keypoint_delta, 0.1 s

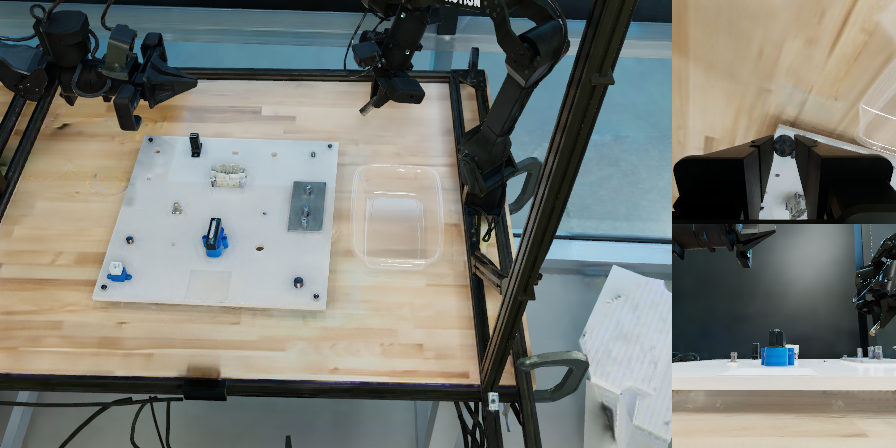R 76 889 1051, -31 94 -10, 30 0 -95, 16. Camera 1015, 0 76 64, 100 0 0

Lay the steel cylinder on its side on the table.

R509504535482491472475491503
